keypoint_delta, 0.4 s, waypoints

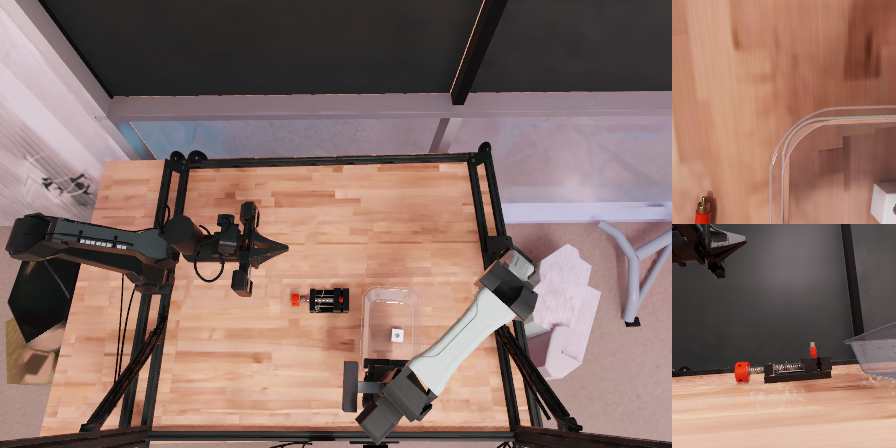R 140 989 52, -14 97 20, 5 -19 98, 46. Camera 1067, 0 92 40, 100 0 0

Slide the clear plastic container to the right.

R493531503495498500495502491
